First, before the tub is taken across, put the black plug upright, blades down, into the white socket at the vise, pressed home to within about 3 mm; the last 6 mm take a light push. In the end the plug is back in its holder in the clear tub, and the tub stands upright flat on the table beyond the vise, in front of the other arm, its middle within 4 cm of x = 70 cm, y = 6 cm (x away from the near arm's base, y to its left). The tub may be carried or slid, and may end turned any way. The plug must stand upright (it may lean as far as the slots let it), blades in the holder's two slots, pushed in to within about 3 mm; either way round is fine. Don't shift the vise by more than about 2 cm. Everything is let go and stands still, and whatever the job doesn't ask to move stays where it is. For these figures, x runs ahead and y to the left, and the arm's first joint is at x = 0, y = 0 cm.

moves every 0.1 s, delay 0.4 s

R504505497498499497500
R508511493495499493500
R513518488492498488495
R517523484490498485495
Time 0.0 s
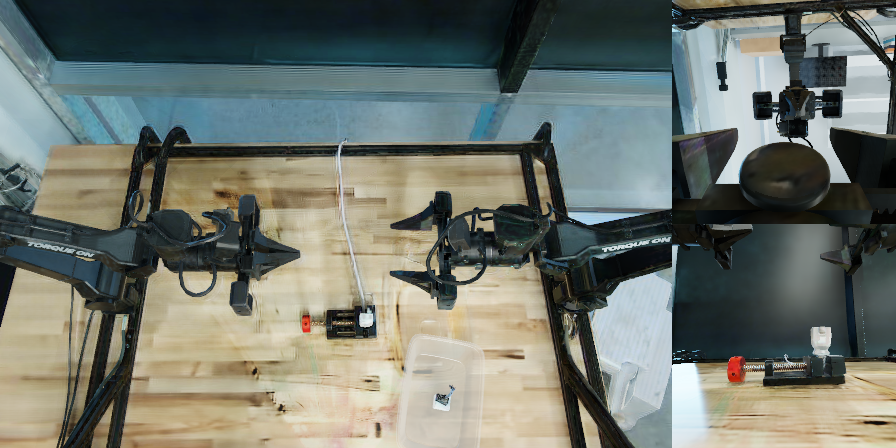C565 R522691327401511504495496400080

R519524483489497484493
R519525482488497484495
R519525483488498484493
R519525482489497484500
R519525483489497483494
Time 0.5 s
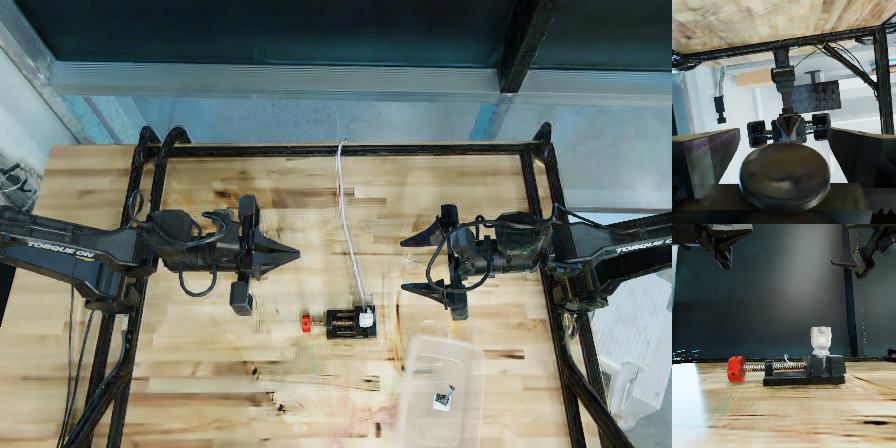C565 R528699321405531498496483401074

R520525483488497483500
R520524482488498484494
R519525482488498484500
R517526483489497484494
R516527484489497483495
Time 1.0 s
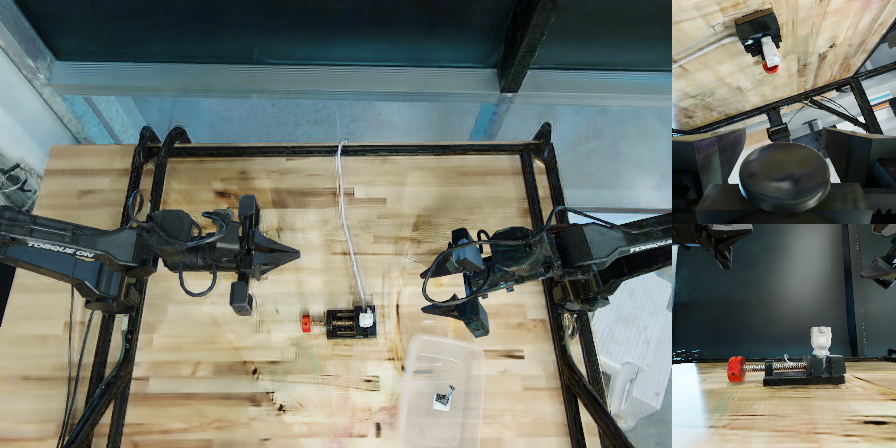C565 R538712312418556486493465406065

R512527486493498490500
R507524489497499497500
R505521492
R504517494
R503513495
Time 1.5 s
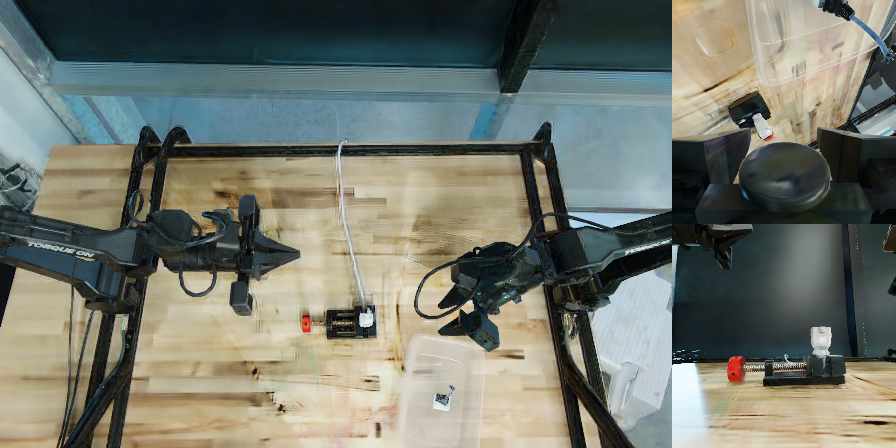C565 R547724304435571471485451414057

R502511496
R501509497
R501508498
R501506499
R501506499
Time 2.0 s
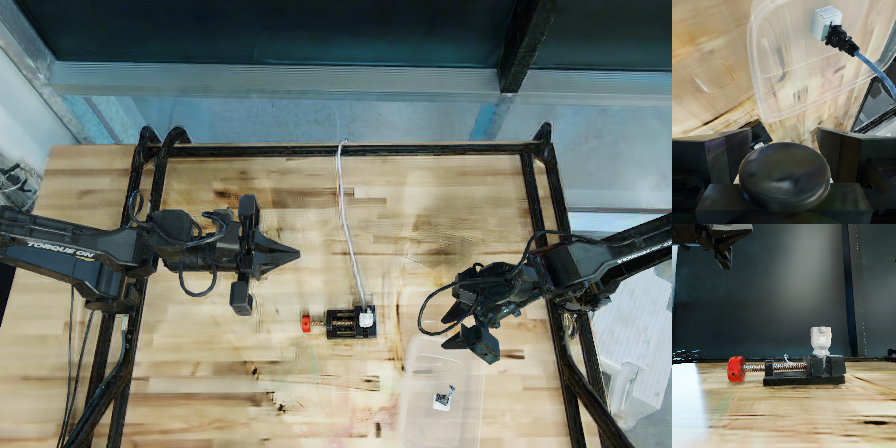C565 R548732301435570471486451414057

R501507498
R501506498
R501504499
R500502500
hold
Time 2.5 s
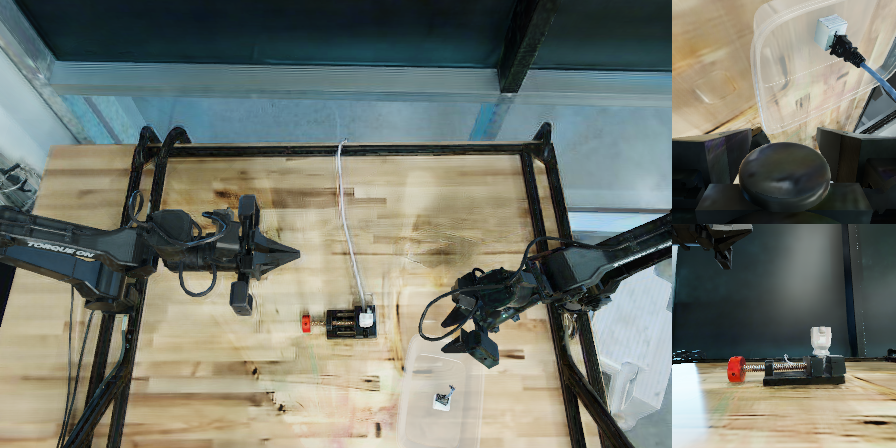C565 R549735300435570471486451414057

hold
hold
hold
R500508496
R499515493
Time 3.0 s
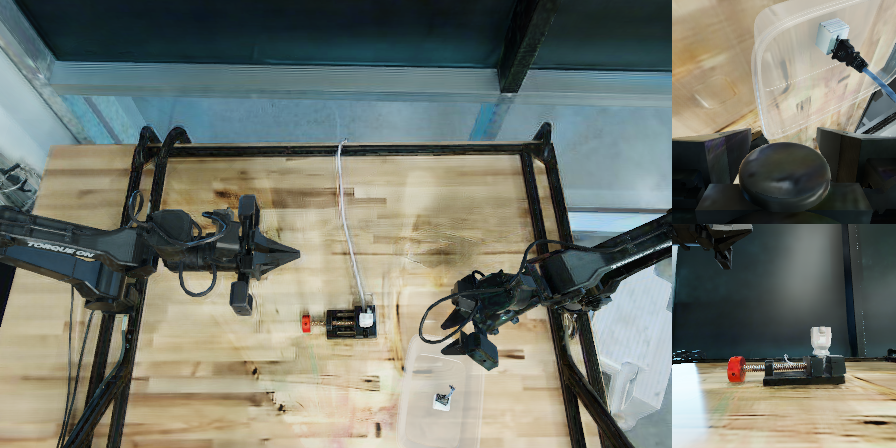C565 R549736300435570471486451414057

R499510494
R499509496500501500487
R499509495500500500487
R499510495500500500492
R499508496
R500505498
R500503498500500500488
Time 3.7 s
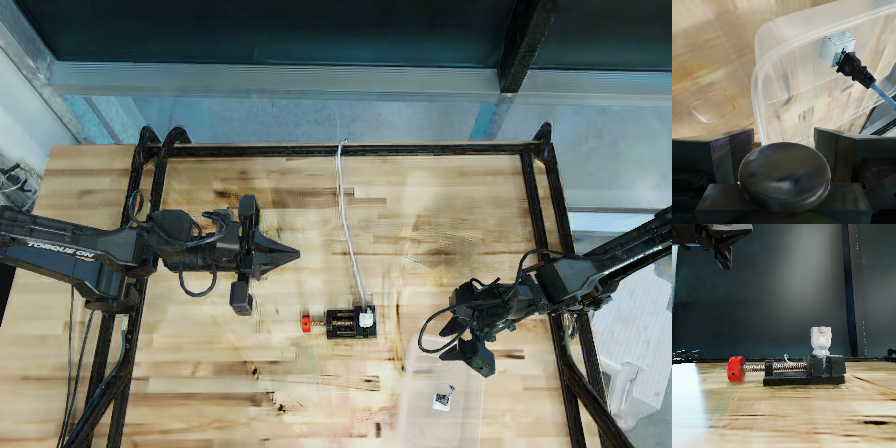C565 R548742297435571472485452414045

R499504497500500500488
R499505497500500500493
R499504497
R499504498
R500503498
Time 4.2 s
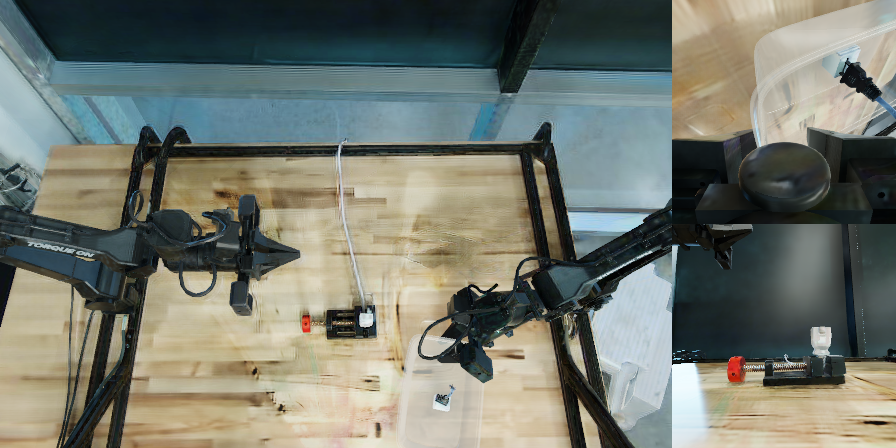C565 R548745295435571472485452414034

R500502499500500500468
R500500500500500500468
R500500500500500500480
hold
hold
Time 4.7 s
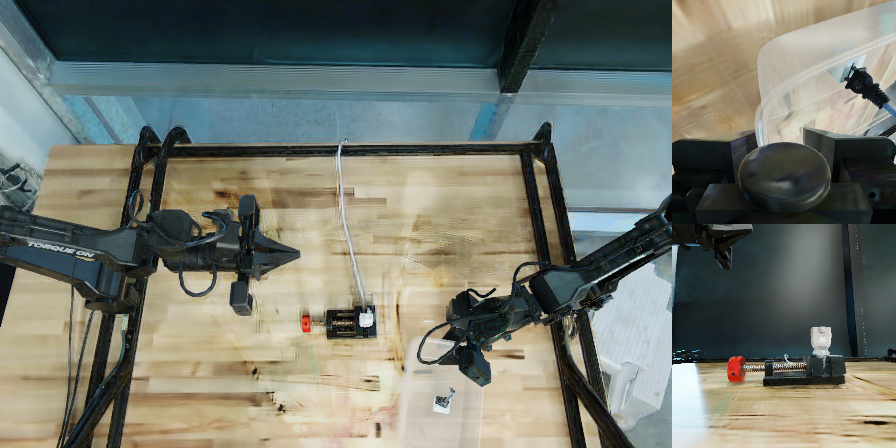C565 R548747294435571472485452414020

hold
hold
hold
hold
hold
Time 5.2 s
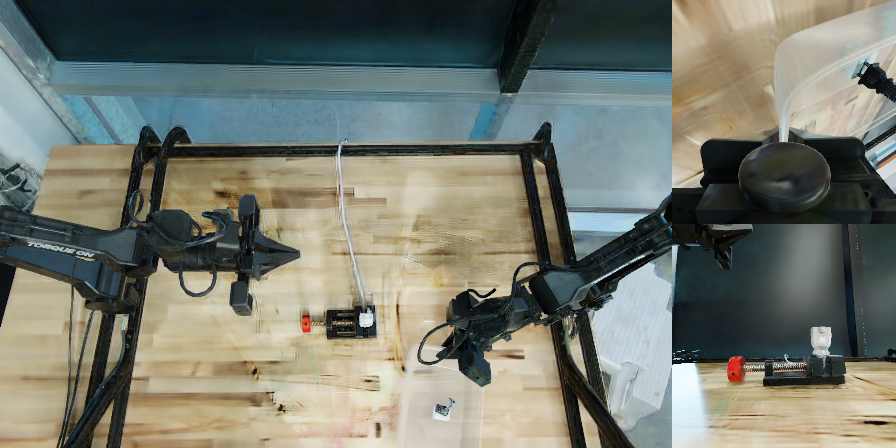C565 R548747295435571472485452414004

R500494505
R500488509
R500490521500498500497
R500496529500497500497
R500499535500497500497
R500500535500497500497
R500499532501497500497
R499499532501496500497
R499500535501496500497
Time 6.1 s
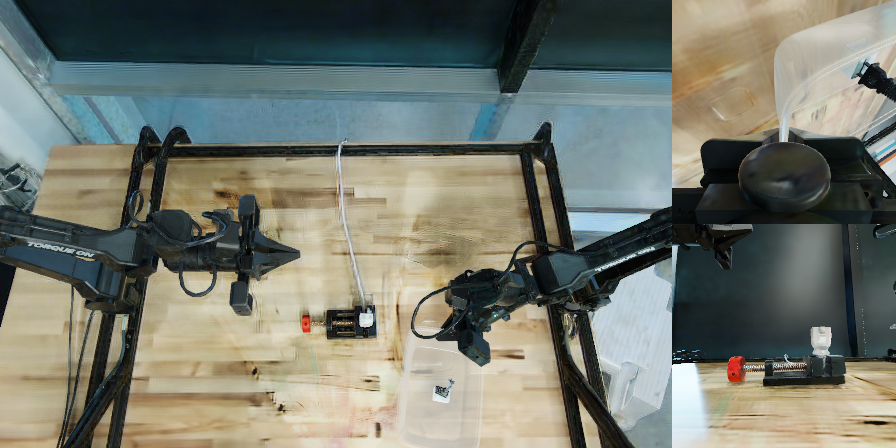C565 R548744306436571470487452414004

R499500537500497500497
R499499536500497500497
R499499536500497500497
R498499536501497501497
R498500536501497500497
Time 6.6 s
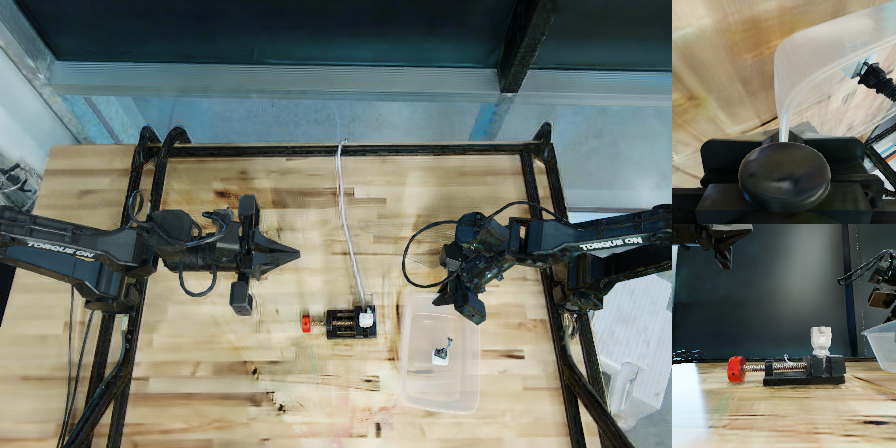C565 R548743323438571467491452413004

R497500536500496500497
R498500533500497500497
R498500529500497500497
R498500523
R498500520
